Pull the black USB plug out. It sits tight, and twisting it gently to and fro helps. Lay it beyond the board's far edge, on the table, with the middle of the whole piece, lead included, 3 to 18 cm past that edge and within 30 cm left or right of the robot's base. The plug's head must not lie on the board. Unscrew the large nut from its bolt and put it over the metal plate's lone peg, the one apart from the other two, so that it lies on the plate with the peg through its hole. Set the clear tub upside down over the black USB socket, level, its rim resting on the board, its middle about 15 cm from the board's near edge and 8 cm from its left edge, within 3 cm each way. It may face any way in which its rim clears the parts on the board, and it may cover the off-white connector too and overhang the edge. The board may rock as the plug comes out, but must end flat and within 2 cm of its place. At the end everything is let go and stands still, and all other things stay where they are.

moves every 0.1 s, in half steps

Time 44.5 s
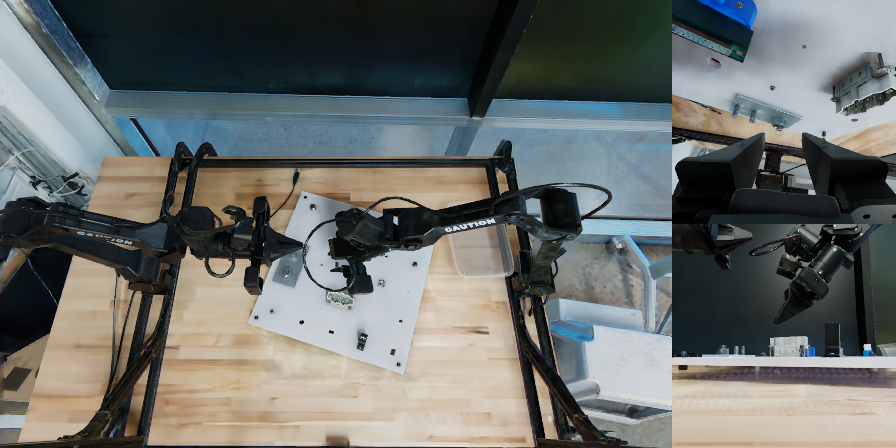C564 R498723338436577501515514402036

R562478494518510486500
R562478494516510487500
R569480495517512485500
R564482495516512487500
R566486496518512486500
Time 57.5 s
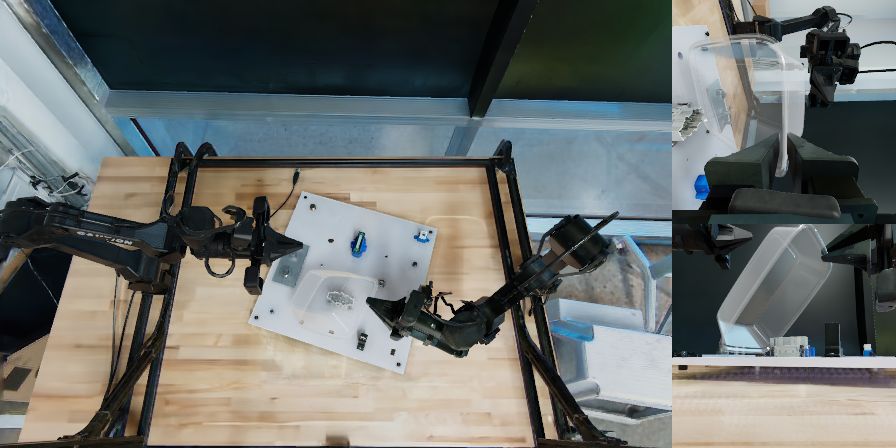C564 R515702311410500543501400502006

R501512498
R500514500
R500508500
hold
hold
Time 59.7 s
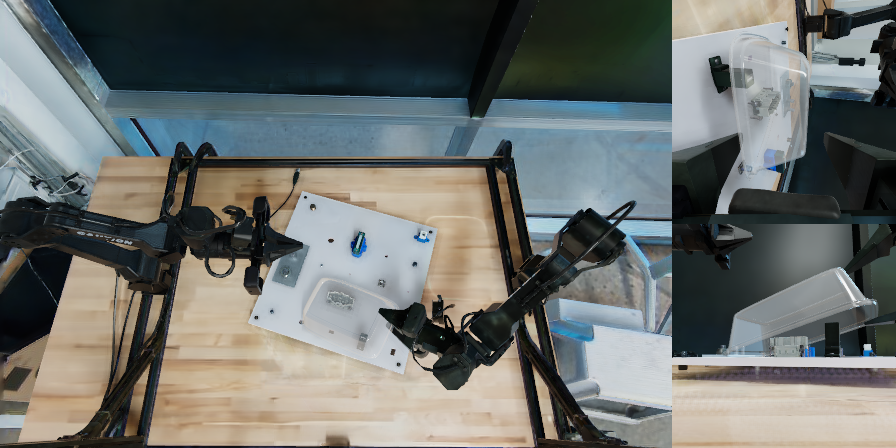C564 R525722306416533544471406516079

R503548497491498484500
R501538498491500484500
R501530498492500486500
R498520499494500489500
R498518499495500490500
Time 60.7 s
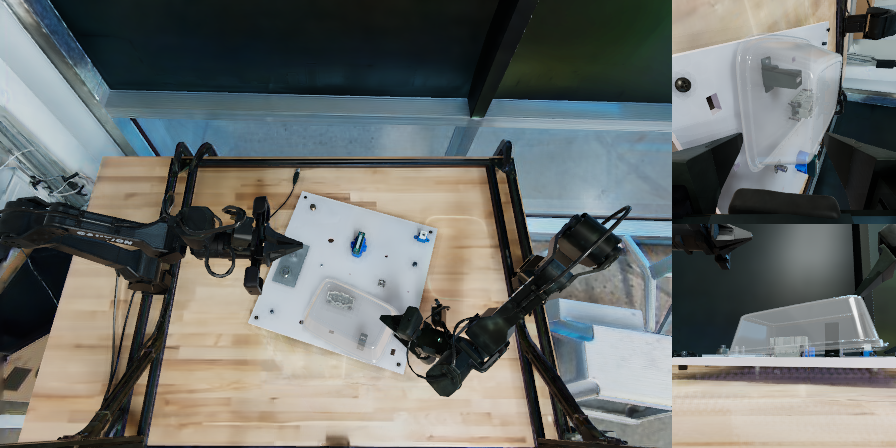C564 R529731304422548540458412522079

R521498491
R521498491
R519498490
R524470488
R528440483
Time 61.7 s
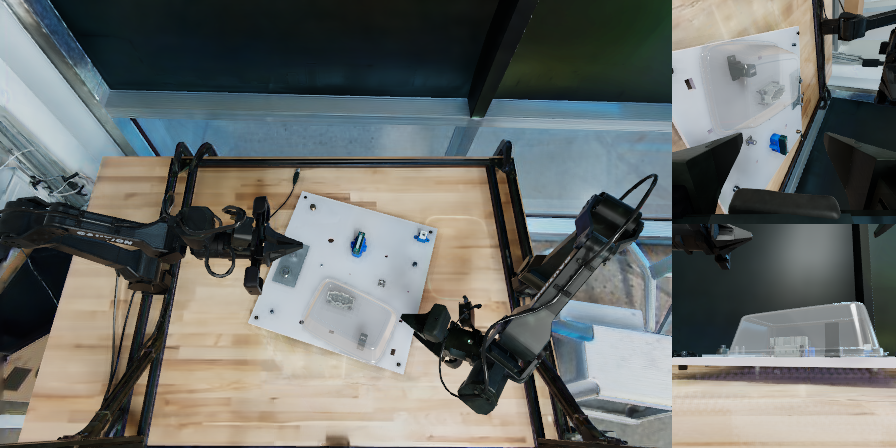C564 R536707299422548541458412522079

R500480500
hold
hold
hold
hold
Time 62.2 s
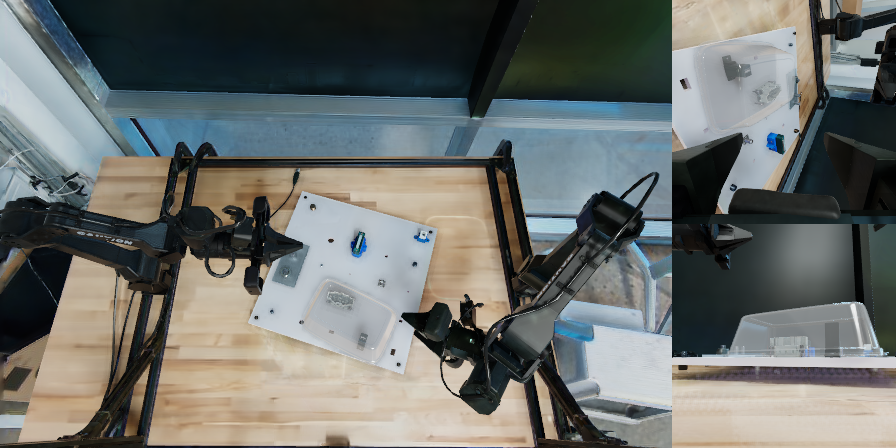C564 R536706299422548541458412523079

hold
hold
hold
hold
hold
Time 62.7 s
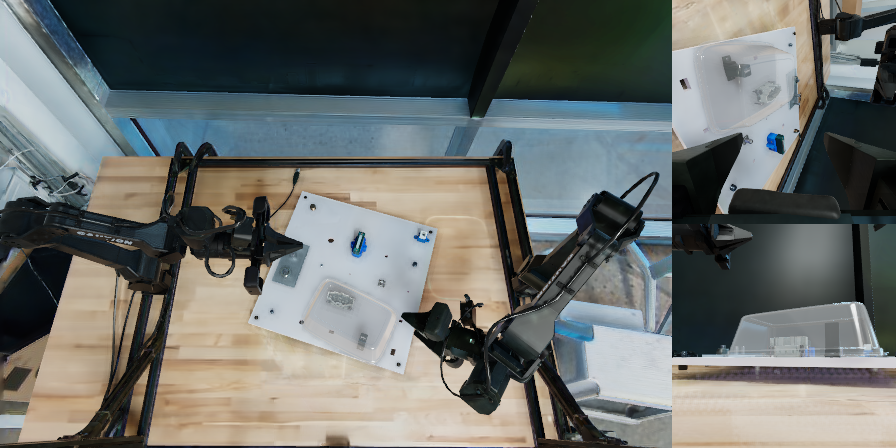C564 R536706299422548541458412523079

hold
hold
hold
hold
hold
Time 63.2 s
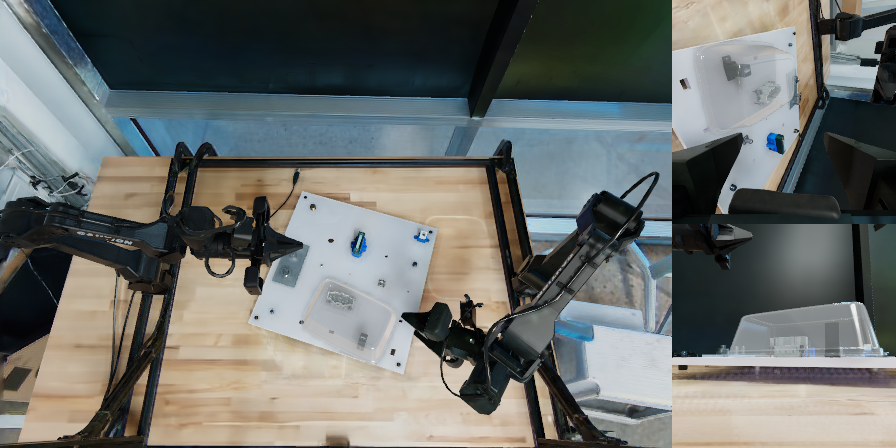C564 R536706299422548541458412523079

done
